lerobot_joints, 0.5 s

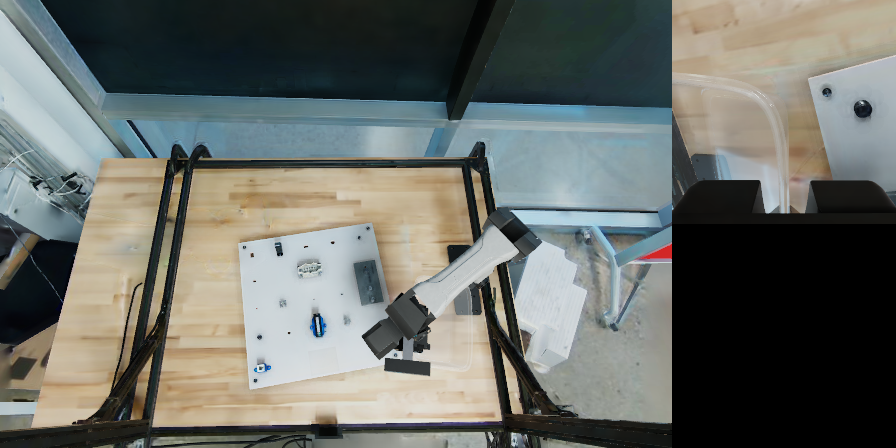R joints 35 93 75 -82 -9 -48, 174 119 118, -25 2 -97, 96 -13 -25, 5. Camera 377 304 1067, -2 -41 -91, -100 1 2
{"j1.pos": 35.5, "j2.pos": 93.5, "j3.pos": 74.8, "j4.pos": -82.5, "j5.pos": -9.4, "j6.pos": -47.7, "grip.pos": 7}

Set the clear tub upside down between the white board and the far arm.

{"j1.pos": 36.0, "j2.pos": 91.3, "j3.pos": 78.3, "j4.pos": -83.0, "j5.pos": -4.9, "j6.pos": -47.2, "grip.pos": 0}
